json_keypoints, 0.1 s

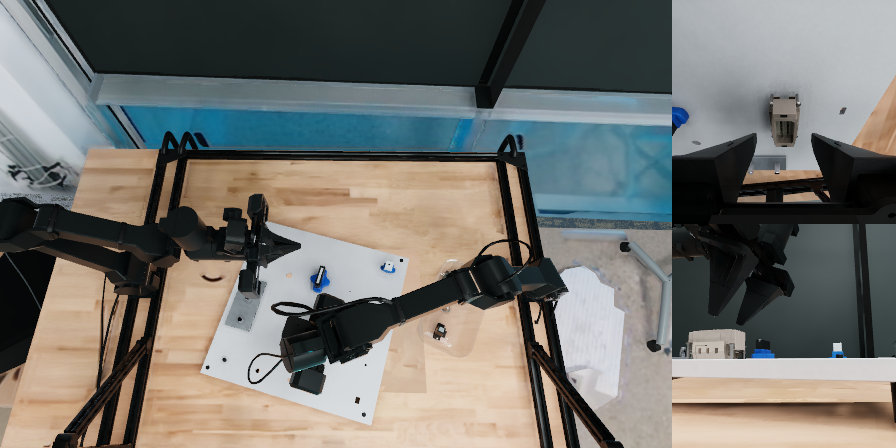R 523 150 87, 40 -11 -91, 26 97 0, 54. Camera 459 307 1029, 1 -42 -91, -100 -2 0
{"arm": {"points": [474.3, 163.5, 196.2, 513.2, 114.2, 87.5, 532.5, 185.4, 87.1]}}

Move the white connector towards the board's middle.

{"arm": {"points": [474.5, 163.0, 195.6, 514.1, 114.0, 87.1, 533.3, 184.9, 86.9]}}
